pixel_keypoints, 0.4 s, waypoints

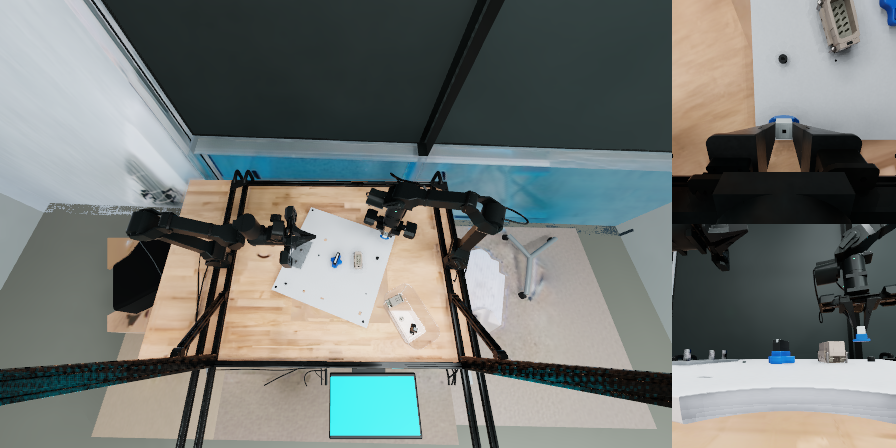R 191 39 999, -7 56 82, -93 -33 15, 16. Camera 1029, 0 -42 -91

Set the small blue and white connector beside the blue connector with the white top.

R530525448526551454521548453
